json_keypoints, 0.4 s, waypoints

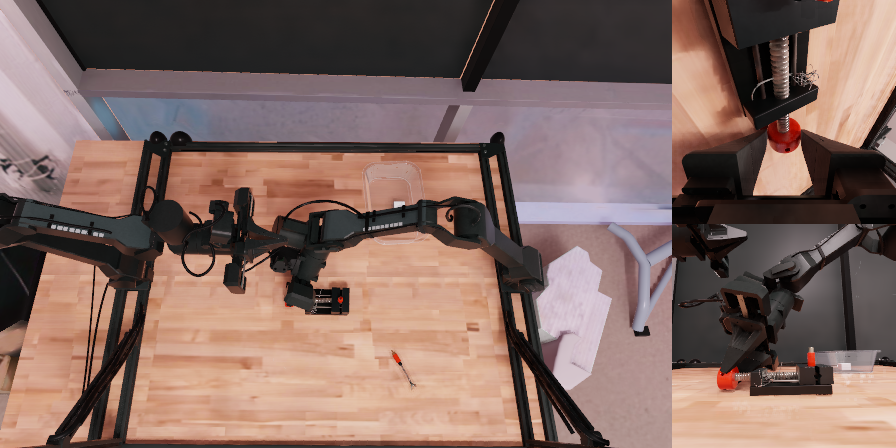R 532 46 25, 39 50 -77, 6 82 56, 32. Camera 478 299 1037, -4 -40 -92, -100 1 4
{"arm": {"points": [485.3, -14.1, 117.9, 530.2, 24.5, 10.3, 533.2, 67.7, 39.7]}}

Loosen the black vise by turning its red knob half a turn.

{"arm": {"points": [485.0, -11.7, 116.6, 529.9, 32.1, 12.7, 531.9, 61.9, 32.3]}}
